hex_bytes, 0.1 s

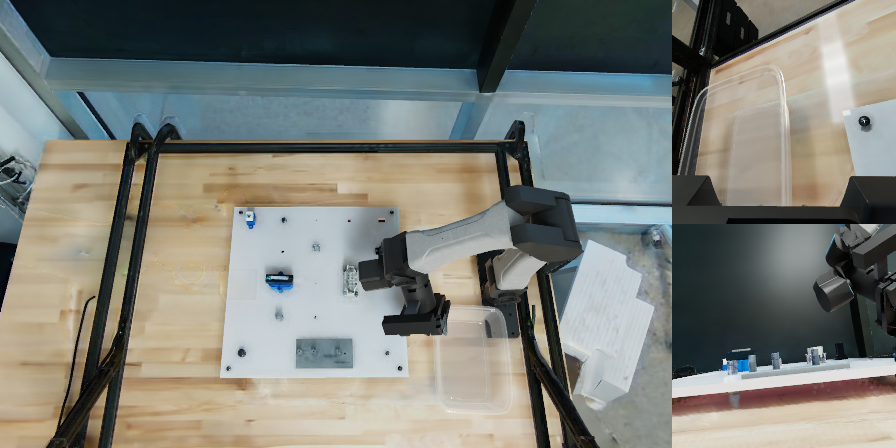R 215 1032 206, 31 66 -68, -88 47 5, 33. Camera 1086, 1 92 39, 100 -1 0

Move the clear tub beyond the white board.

8008008007FD8047F88ED
